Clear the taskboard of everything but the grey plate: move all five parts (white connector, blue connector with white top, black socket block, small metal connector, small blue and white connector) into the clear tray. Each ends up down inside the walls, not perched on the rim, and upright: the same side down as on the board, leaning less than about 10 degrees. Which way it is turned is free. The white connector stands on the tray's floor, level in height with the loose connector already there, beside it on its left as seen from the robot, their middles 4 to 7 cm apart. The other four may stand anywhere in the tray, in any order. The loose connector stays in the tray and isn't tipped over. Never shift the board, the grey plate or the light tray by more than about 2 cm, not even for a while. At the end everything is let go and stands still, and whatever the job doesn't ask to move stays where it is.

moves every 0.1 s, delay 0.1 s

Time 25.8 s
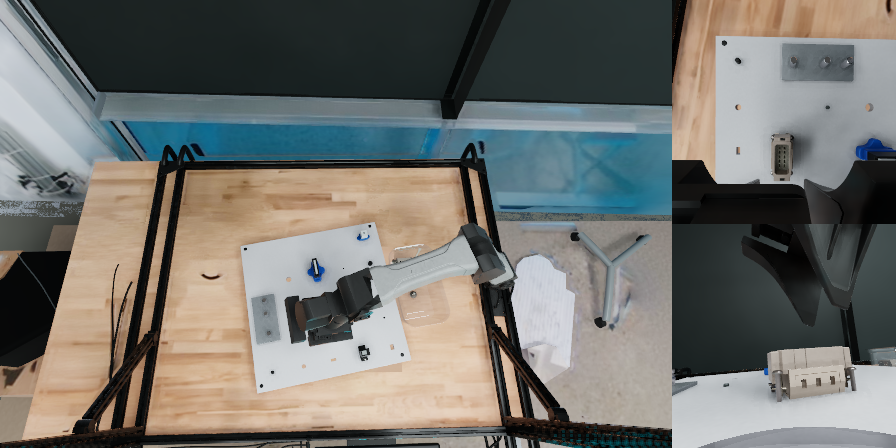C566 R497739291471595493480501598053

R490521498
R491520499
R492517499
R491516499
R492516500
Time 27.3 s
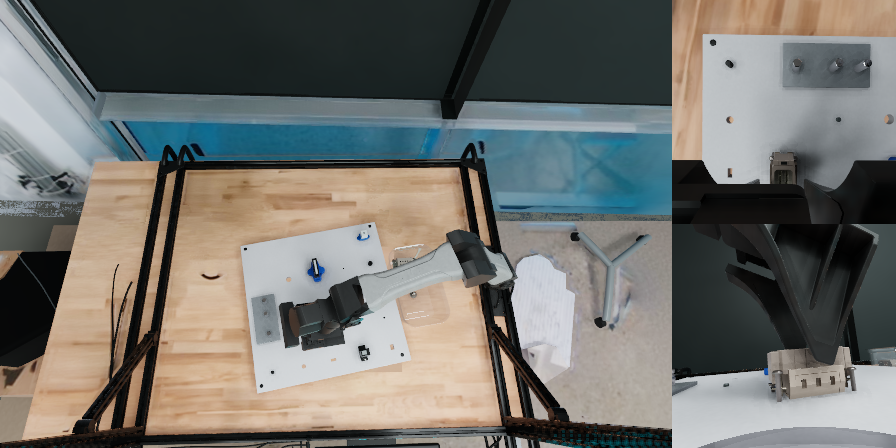C566 R494748290469595492480502598053

R498504501
hold
hold
hold
hold
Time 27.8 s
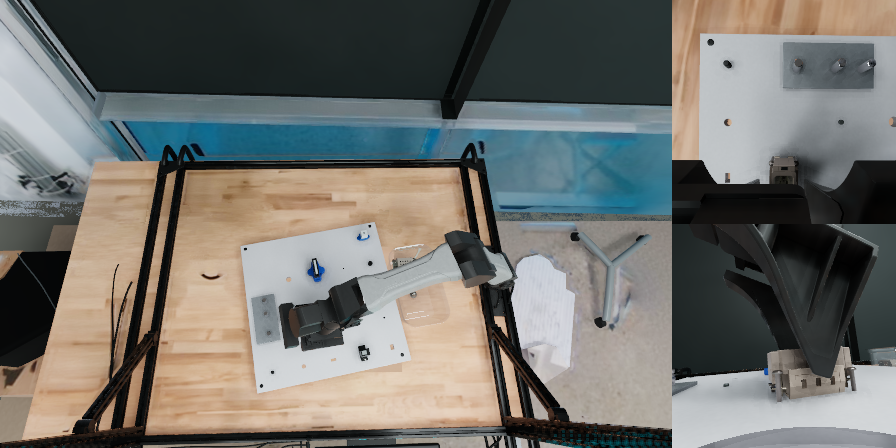C566 R493749289468594492480502598053

hold
hold
R501500500500500500469
R501500500500500500469
R501499500500500500482
R501499501500500500492
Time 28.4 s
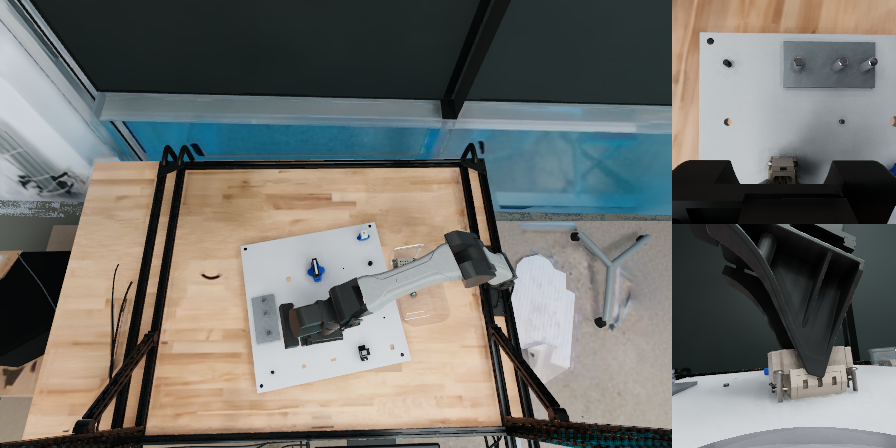C566 R493750289469595492480502598030

R501499501500500500492
R501499501500500500492
R502494501
R503489502
R510476507
R518462512499501500490
R529456519
R537450523499503500490
R538450523498503502490
R539461522498503502490
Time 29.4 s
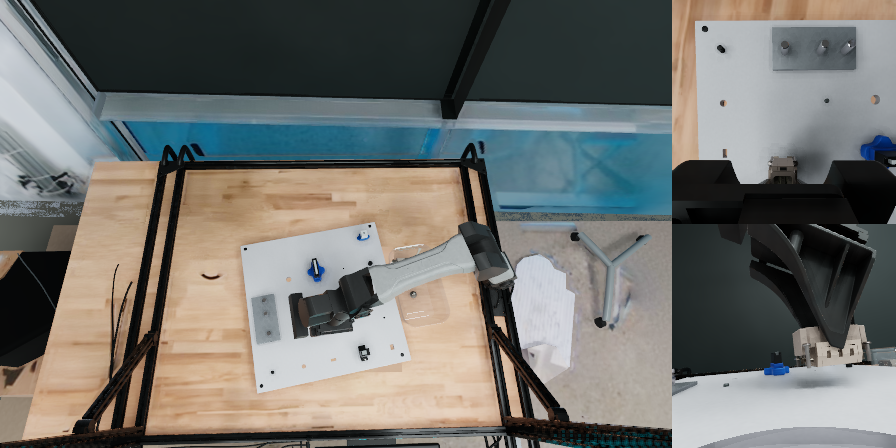C566 R502742295470595493483502599030

R542473523498503501490
R544481524498503501490
R530483517498502502490
R525481515497502504490
R524481515497502506490
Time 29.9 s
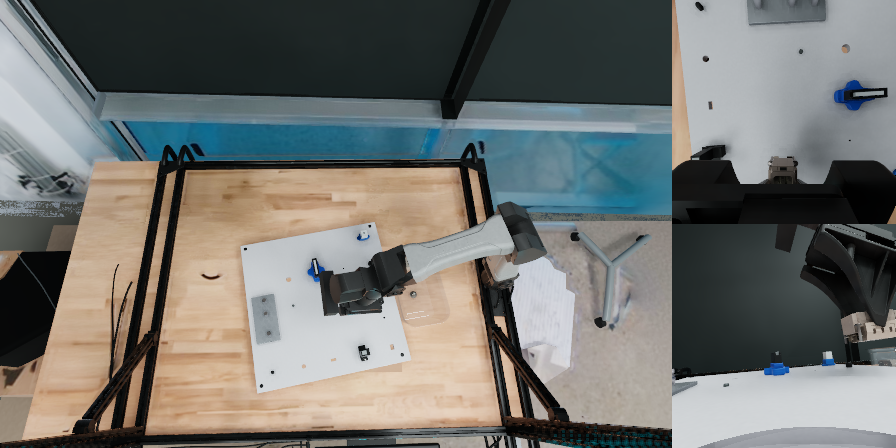C566 R517739305473596495488501599030

R532483519497503505490
R524482515497502506490
R521482514497502507490
R524485515497501506490
R532487519497501505490
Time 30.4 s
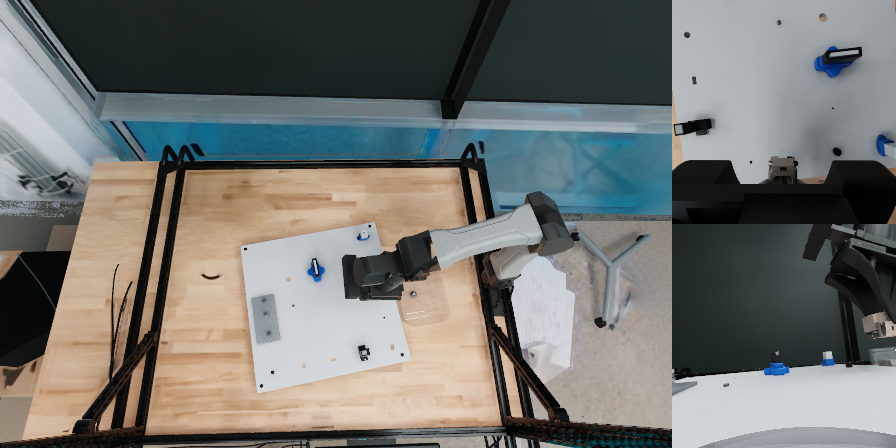C566 R530738313472596497494501600030

R523486514497500505490
R523489513497499506490
R526493514497499505490
R527496513498499503490
R520502510498498504490
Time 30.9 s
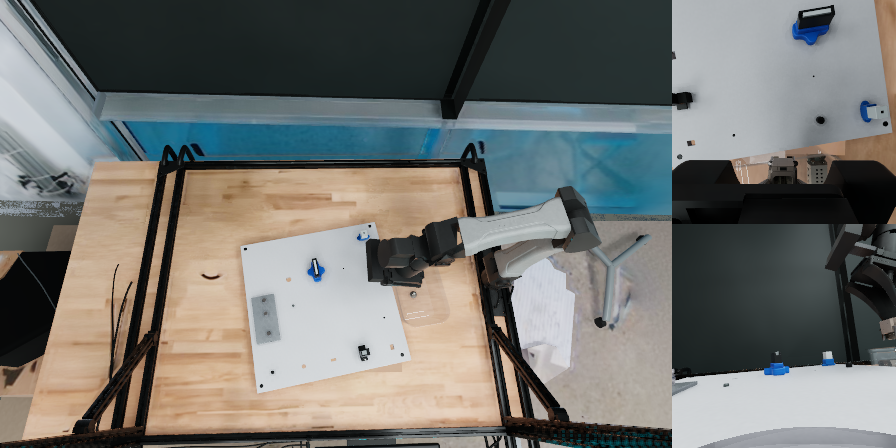C566 R543739321471596498499502600030

R514509506498496504490
R509519503498496504490
R499520500498496505490
R490511497498497507490
R484507496497497509490
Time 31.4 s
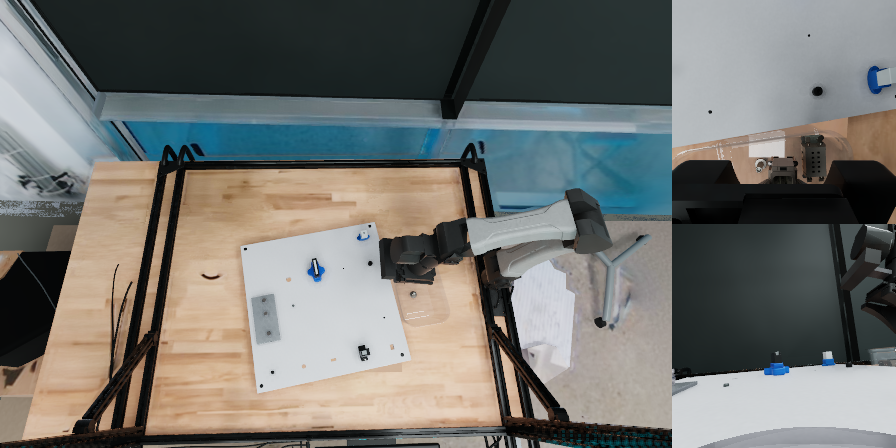C566 R550748323474597498498502600030

R484506497497497508490
R487508497498497506490
R489505497498497505490
R490505497498498504490
R491504497498498504490
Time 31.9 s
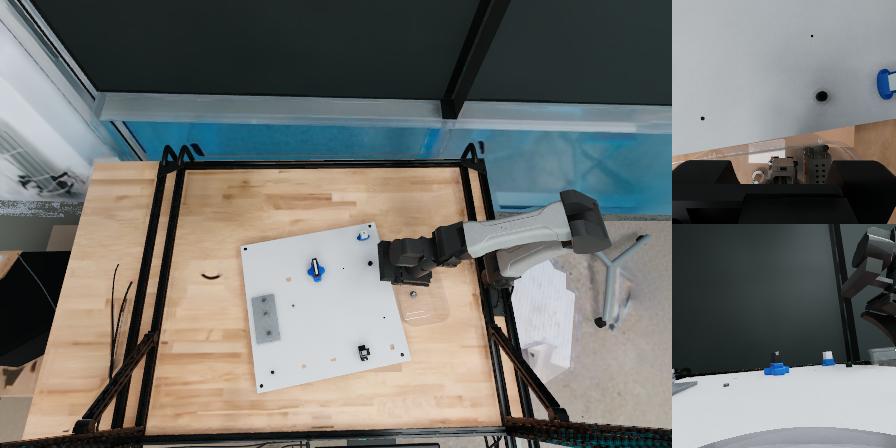C566 R548752323470595497498503600030

R491505497498498503490
R492505497498498503490
R492502497498498503490
R493501498500498503490
R493501499501499503490
